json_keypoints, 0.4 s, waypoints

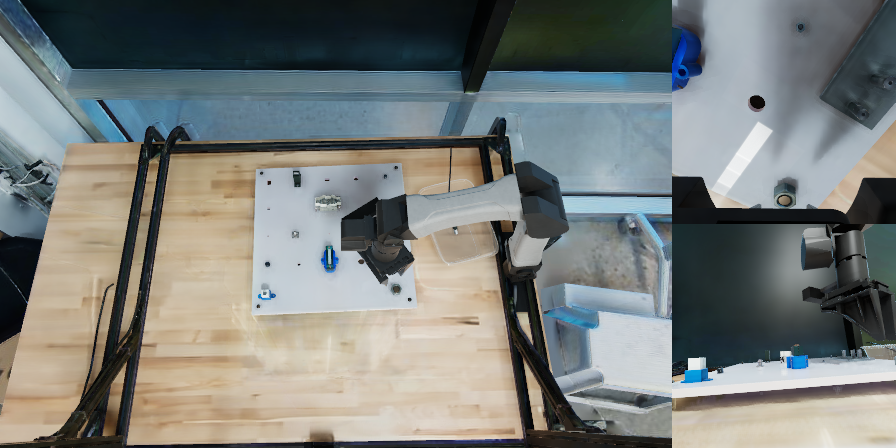R 302 33 79, 0 -2 -100, -84 -54 1, 39. Camera 423 319 1069, 0 -39 -92, -100 1 -1
{"arm": {"points": [301.8, 35.1, 198.6, 326.8, 49.0, 78.4, 277.2, 17.4, 78.8]}}

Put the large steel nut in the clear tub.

{"arm": {"points": [293.0, 47.2, 199.9, 317.6, 63.6, 80.0, 268.8, 31.4, 79.8]}}
